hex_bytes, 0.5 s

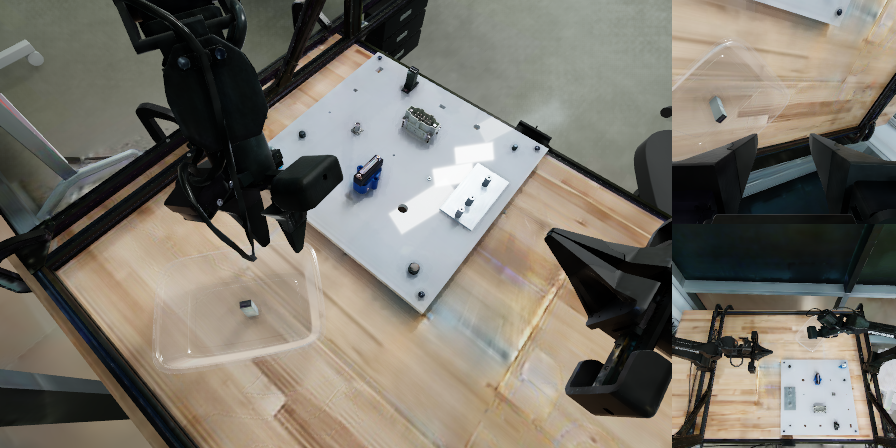R -62 361 165, 28 82 -49, 81 -48 -34, 46. Camera 536, 0 89 45, 100 0 0

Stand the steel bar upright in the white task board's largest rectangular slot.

70D6A9925A8A8AFBCC8D9
